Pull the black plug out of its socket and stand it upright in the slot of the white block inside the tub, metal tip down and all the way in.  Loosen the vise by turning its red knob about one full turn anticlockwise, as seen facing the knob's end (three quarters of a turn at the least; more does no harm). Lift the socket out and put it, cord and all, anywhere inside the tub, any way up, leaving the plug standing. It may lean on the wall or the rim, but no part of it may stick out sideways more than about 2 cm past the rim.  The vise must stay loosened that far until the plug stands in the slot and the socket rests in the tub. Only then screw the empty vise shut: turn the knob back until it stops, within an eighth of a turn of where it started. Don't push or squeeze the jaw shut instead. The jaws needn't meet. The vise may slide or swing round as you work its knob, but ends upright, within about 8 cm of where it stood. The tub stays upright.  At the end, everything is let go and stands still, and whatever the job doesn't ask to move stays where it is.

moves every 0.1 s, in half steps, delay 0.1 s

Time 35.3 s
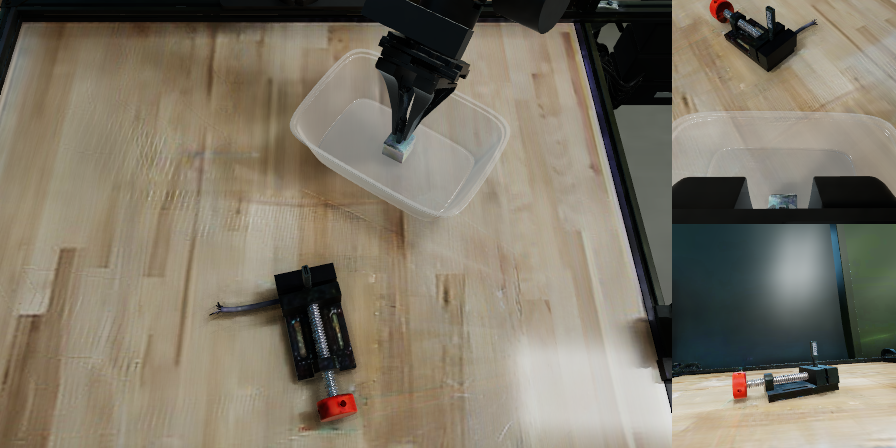C563 R519640345461571442417500556022

R500500502502500498522
hold
hold
hold
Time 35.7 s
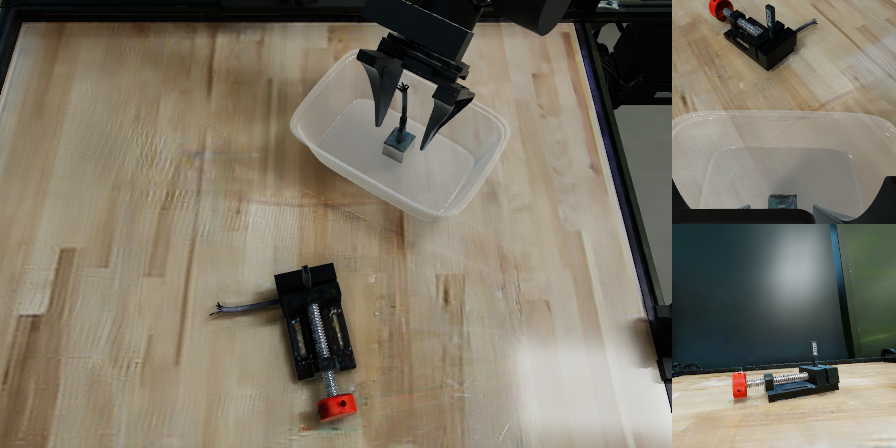C563 R519640345461572442417500555054

hold
hold
R500496500
R500494500
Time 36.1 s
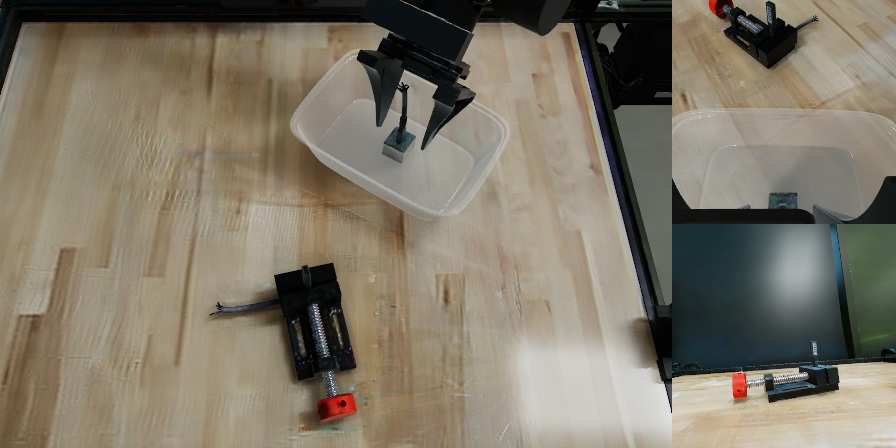C563 R519640346462572442417500555054

R498488500
R496482500500500502500
R494462506502500504500
R490442508504500506500
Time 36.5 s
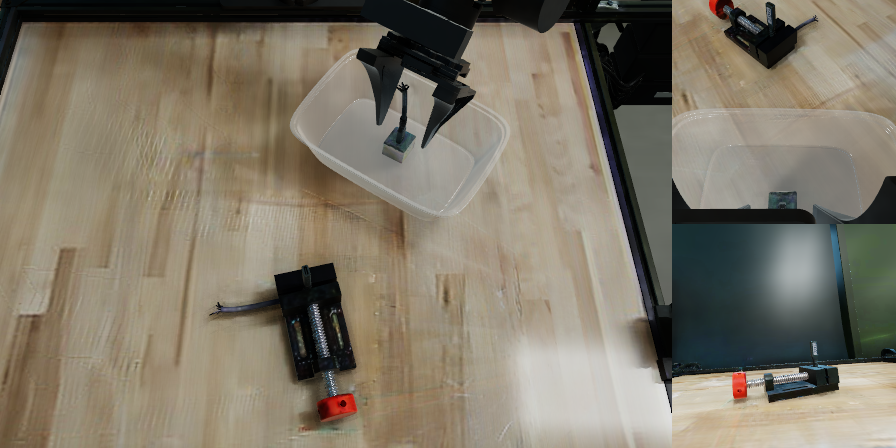C563 R519639346462572443417500555054

R496408506
R500386504500498504500
R504386486500492506500
R504398470500486508500
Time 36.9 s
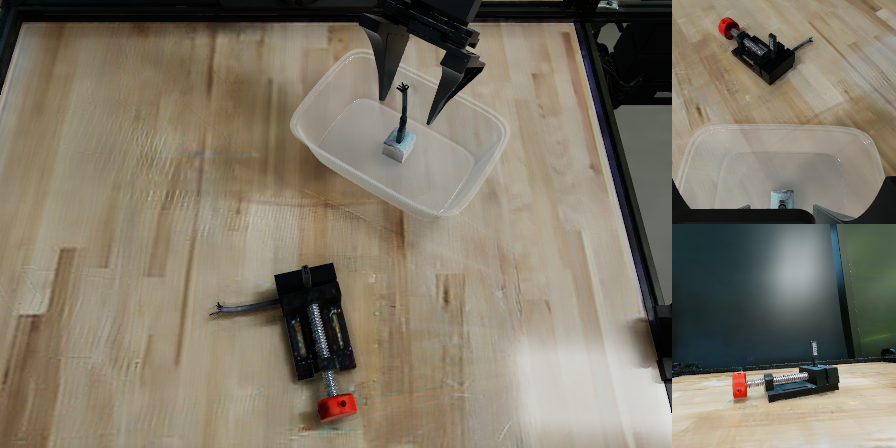C563 R519626345462572442417500555054

R495432448500478514500
R485458430500472516500
R485478428500472516500
R491488416500470516500
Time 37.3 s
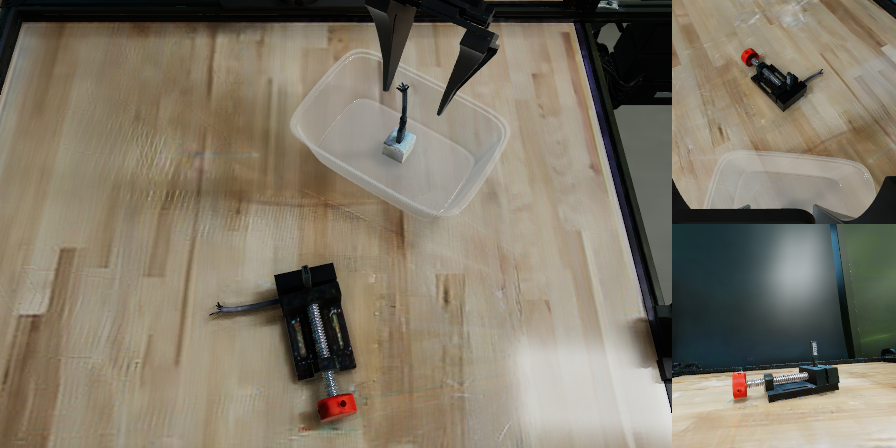C563 R518616338464571439412497548054

R497494406498468516500
R495496396498468516500
R501494420496474512500
R501490418494474510500
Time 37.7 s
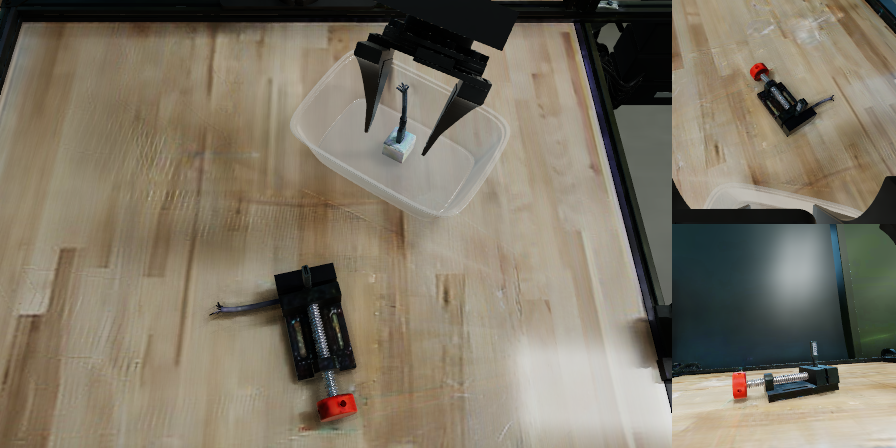C563 R514618327466570437408489538054

R499492412494472512500
R493496398496472514500
R485500390496472516500
R487500390496470516500
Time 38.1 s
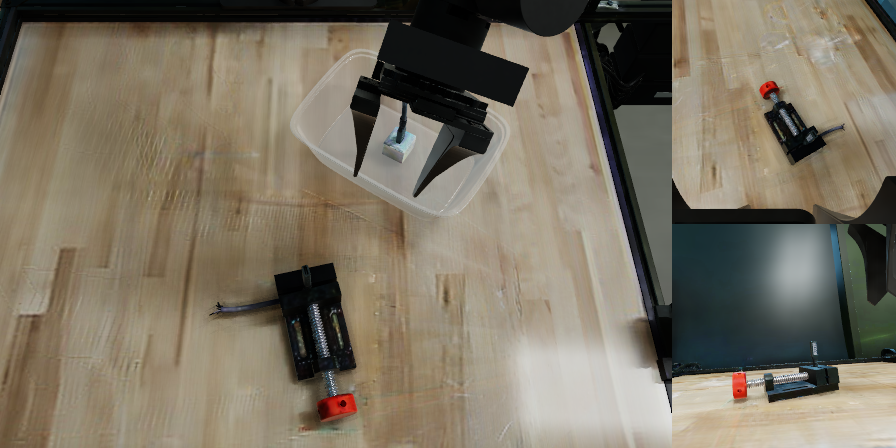C563 R512619316469568434405483527054

R489498392494468516500
R489496392494468518500
R489498392494468518500
R487498392496468518500
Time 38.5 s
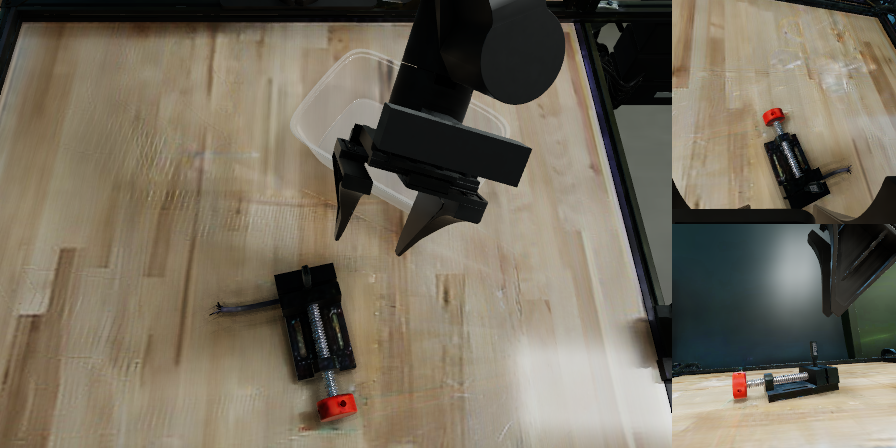C563 R508622302472567431404475515054

R487504392496468518500
R487508394494468518500
R491510402494468518500
R497526410494466520500
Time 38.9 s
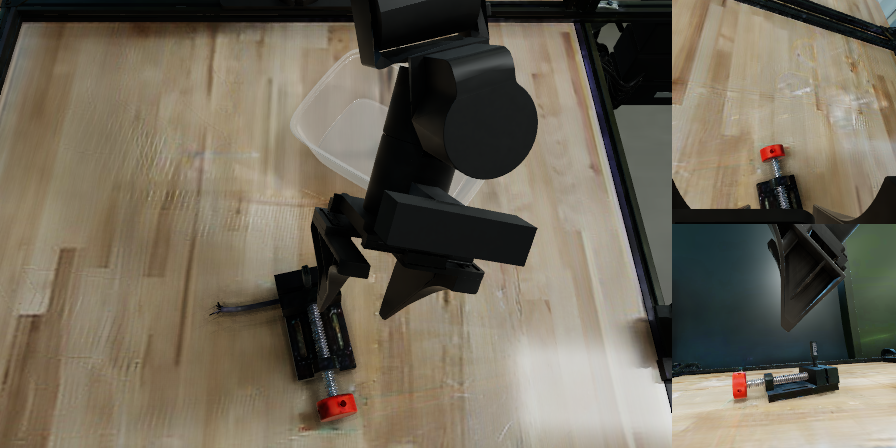C563 R505624288477565428405468501054

R501538414494466524500
R505538428494470520500
R503540442494474524500
R502532452492480524500
